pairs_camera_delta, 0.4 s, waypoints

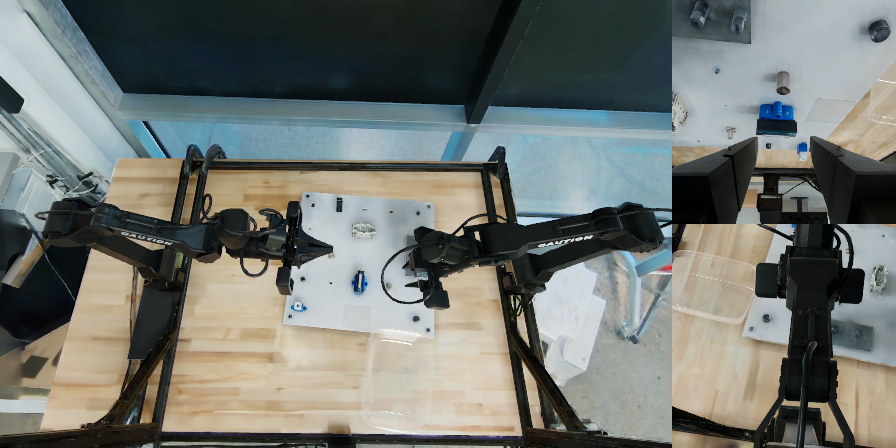R 173 125 942, -58 36 73, 4 91 -42, 40. Camera 1039, 0 -42 -91

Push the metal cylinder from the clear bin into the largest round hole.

done
